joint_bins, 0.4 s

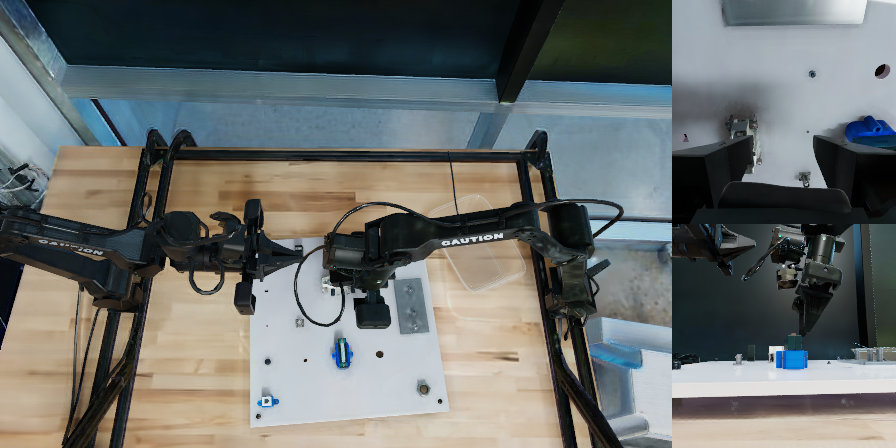R joints -2 113 91 -54 -4 -5, 427 -2 95, 22 8 -97, -6 100 6, 50. Camera 480 297 1044, -1 -43 -90, -100 1 1

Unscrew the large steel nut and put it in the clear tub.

143 113 108 132 139 199 156
